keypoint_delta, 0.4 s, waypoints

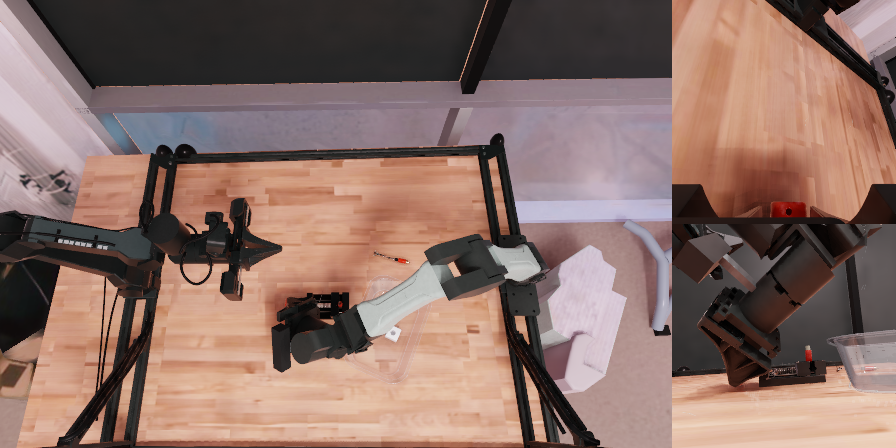R -112 1046 245, -75 51 43, 0 -65 76, 42. Camera 1072, -1 92 40, 100 1 0

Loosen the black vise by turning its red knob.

R499498499499503495499497502
